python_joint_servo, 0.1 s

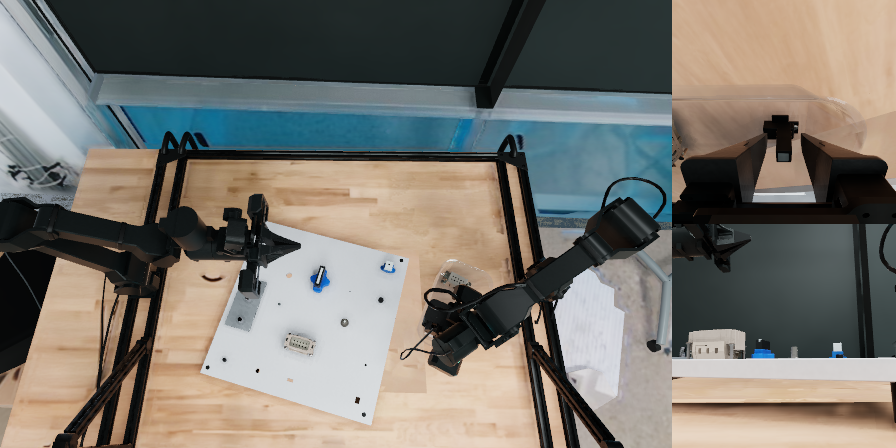R joints 34 84 42 -40 12 57, 227 108 31, 24 -11 -96, 41 91 0, 33. Camera 459 307 1029, 1 -42 -91, -100 -2 0
arm.servo_j([0.586, 1.473, 0.735, -0.690, 0.217, 0.992])
arm.gripper.move(0.033)

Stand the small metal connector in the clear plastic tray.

arm.servo_j([0.582, 1.471, 0.733, -0.689, 0.216, 0.988])
arm.gripper.move(0.036)
